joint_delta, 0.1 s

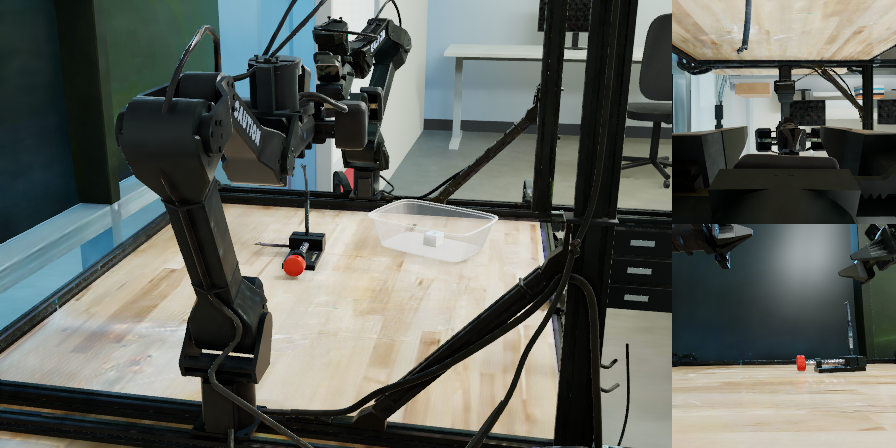R joints -11 48 31 -1 -11 -3, 322 -27 235, 95 2 -31, -2 100 1, 68. Camera 1664 246 489, -94 -17 -30, -18 98 0

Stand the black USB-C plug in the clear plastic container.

R454480526368455453495
